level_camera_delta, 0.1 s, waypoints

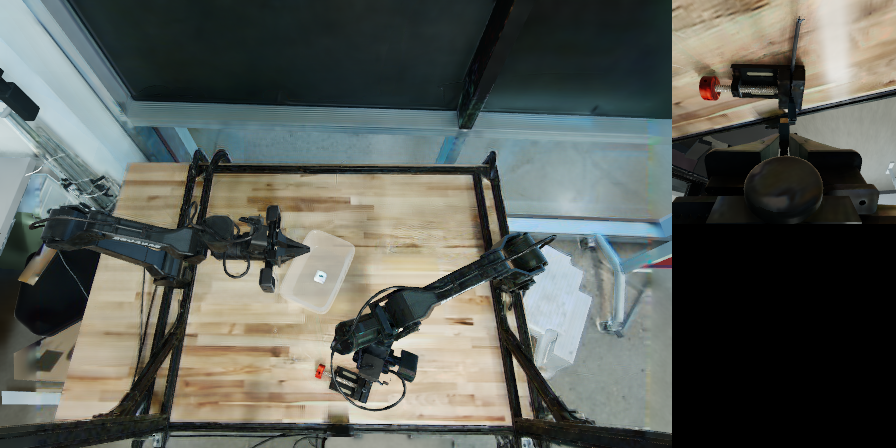R 68 917 50, -19 84 -51, 93 0 -36, 10. Camera 1039, 0 91 42, 100 0 0

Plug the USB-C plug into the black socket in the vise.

R499503487499502500490
